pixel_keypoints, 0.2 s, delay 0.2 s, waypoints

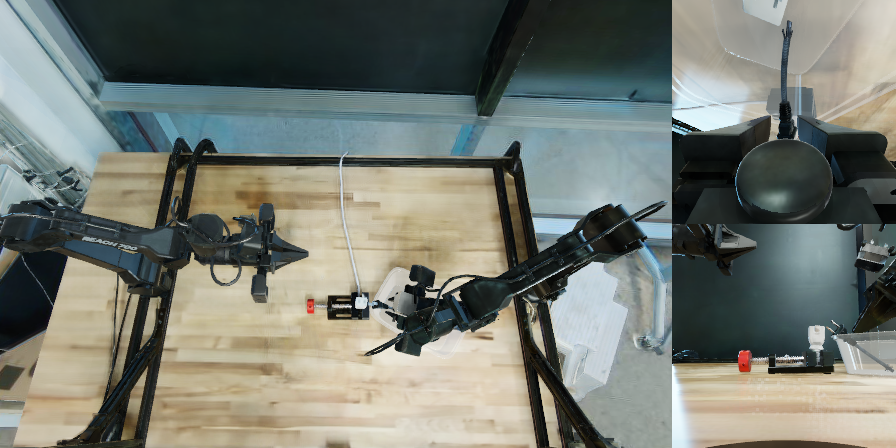R 128 188 961, -61 6 79, -25 93 -26, 25. Camera 1025, 0 -42 -91

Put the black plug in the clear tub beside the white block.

R593631510555606509551640508
